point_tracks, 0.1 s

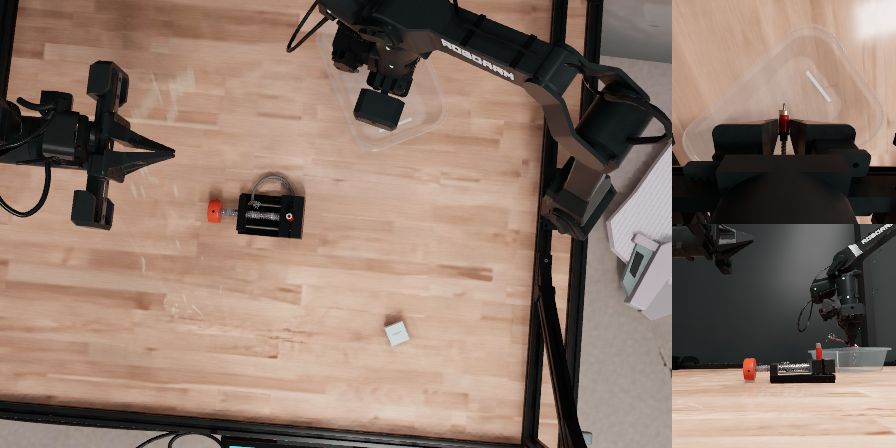R 85 -215 993, 3 8 100, -33 94 -7, 11. Camera 1054, 0 -8 -100
0: (399.7, 48.0, 0.874)
1: (397.9, 66.4, 0.994)
2: (391.0, 85.9, 0.992)

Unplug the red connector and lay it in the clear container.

0: (394.5, 50.5, 0.897)
1: (396.7, 72.2, 1.016)
2: (392.0, 84.6, 1.015)
